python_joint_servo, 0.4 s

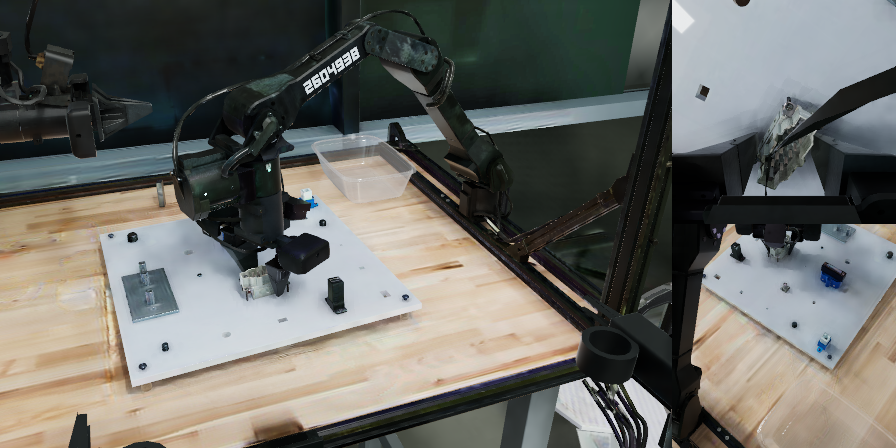R joints 17 130 107 -68 0 164, 419 123 43, -2 -1 -100, 54 -84 0, 43. Camera 577 846 522, -30 -83 -47, -94 34 0
arm.servo_j([0.288, 2.276, 1.872, -1.187, 0.008, 2.857])
arm.gripper.move(0.043)

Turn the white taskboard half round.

arm.servo_j([0.295, 2.225, 1.807, -1.175, 0.006, 2.707])
arm.gripper.move(0.000)
